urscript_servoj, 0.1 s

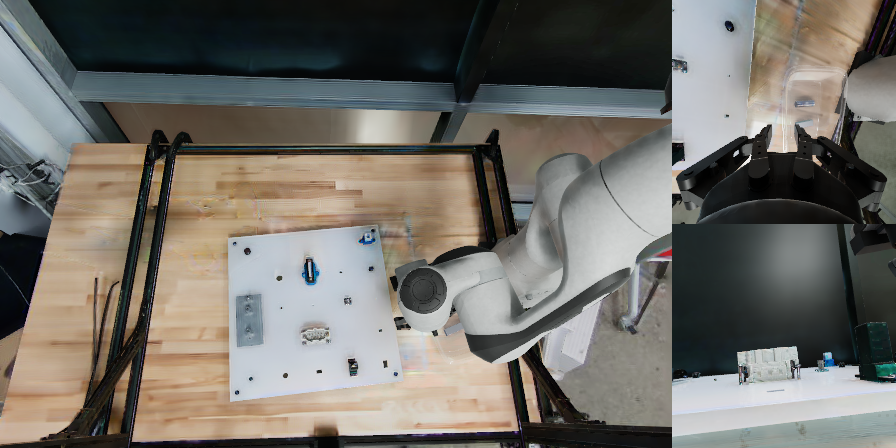R joints 6 -16 23 -167 14 137 46, 238 131 104, -25 -6 -97, -93 -25 26, 36. Camera 476 314 1041, -4 -40 -91, -100 2 4
servoj([0.1128, -0.2784, 0.3979, -2.9151, 0.2471, 2.3873, 0.8068])
rq_move(147)

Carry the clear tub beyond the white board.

servoj([0.1013, -0.1475, 0.4077, -2.9599, 0.2274, 2.5547, 0.8346])
rq_move(171)
